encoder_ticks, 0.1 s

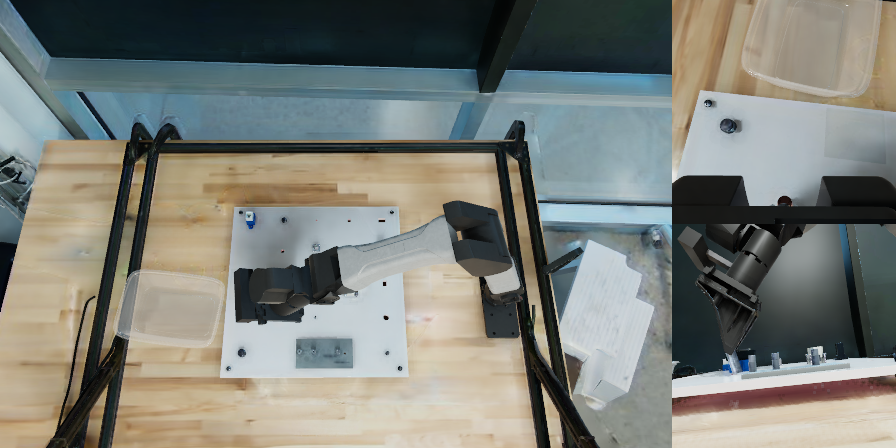R joints 7 115 86 -27 1 1, 472 58 73, 56 6 -82, 11 -99 0, 13. Camera 367 293 1086, -1 -39 -92, -100 1 1
2129,3353,3029,1739,2055,2056,13

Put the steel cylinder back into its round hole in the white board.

2125,3360,3017,1759,2050,2053,0
